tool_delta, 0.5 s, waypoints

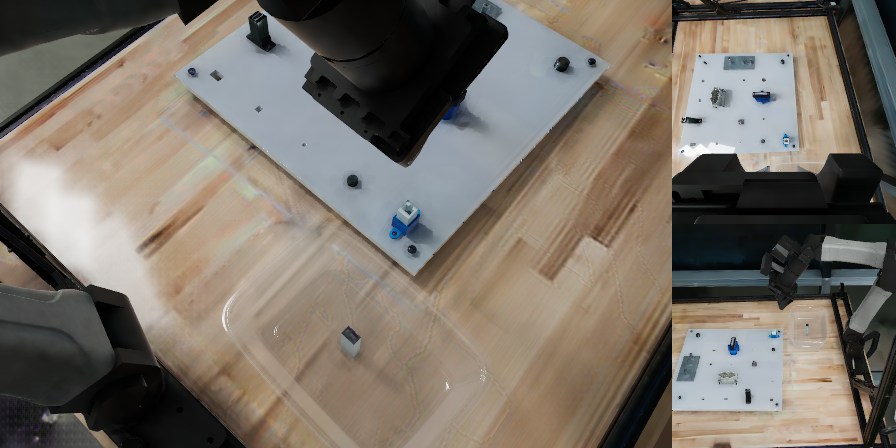R 37 332 241, 39 85 36, 70 -2 -71, 41. Camera 535, 0 89 45, 100 0 0

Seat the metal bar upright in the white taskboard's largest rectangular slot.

R383554520503448498501
